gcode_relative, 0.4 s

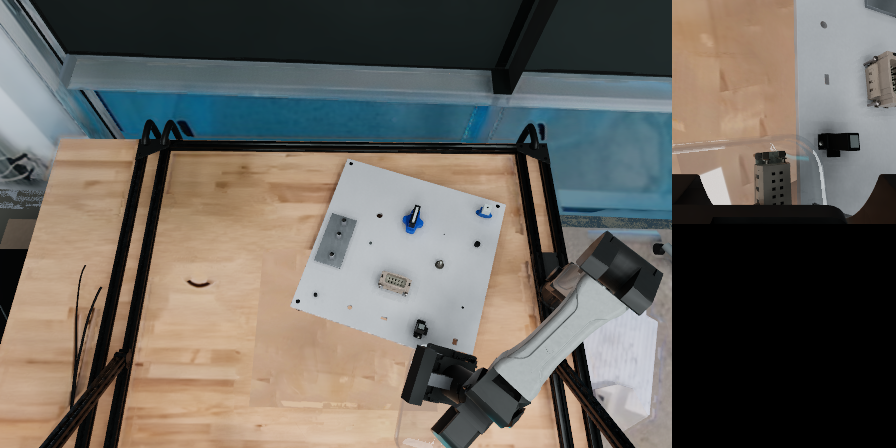R 256 162 56, 38 -43 -82, -29 -89 34, 45. Camera 462 311 1037, 1 -42 -91, -100 -2 0

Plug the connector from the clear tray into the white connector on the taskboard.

G91 G1 X1.2 Y-1.5 Z-8.1 A0.1 B0.0 C-0.1 S46.5
